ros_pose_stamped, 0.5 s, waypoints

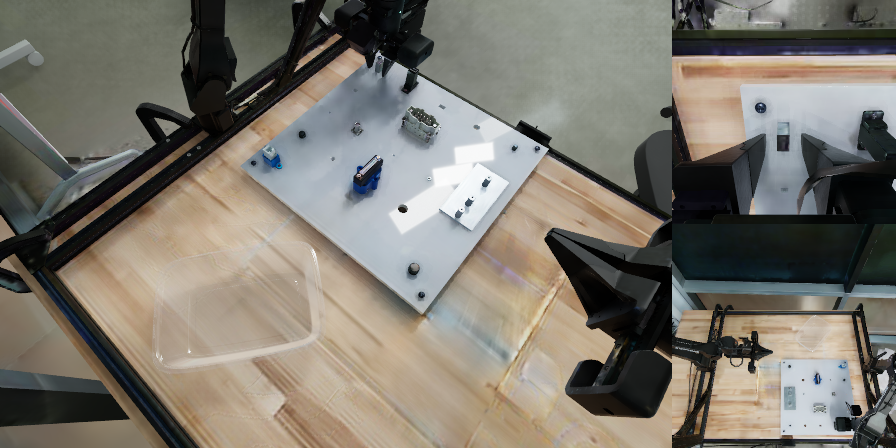R 150 293 43, -1 -1 -100, 100 0 -1, 31. Camera 488 -208 536, -30 34 -89, 74 67 0
pose: {position: {x: 0.1495, y: 0.2931, z: 0.0432}, orientation: {x: -0.706, y: -0.708, z: 0.008, w: 0.001}}
gripper: {position: 0.0309}

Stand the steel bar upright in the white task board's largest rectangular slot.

pose: {position: {x: 0.1606, y: 0.2873, z: 0.1166}, orientation: {x: -0.706, y: -0.708, z: 0.008, w: 0.001}}
gripper: {position: 0.0317}
